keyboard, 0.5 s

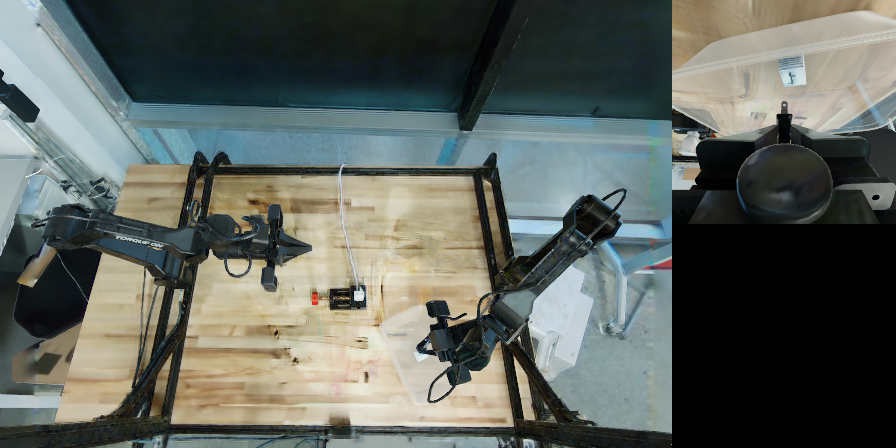R 214 961 115, -65 75 -13, 20 0 -98, 13. Camera 1045, 0 91 42, 100 0 0

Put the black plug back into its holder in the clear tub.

> d6 f14 s5 x13
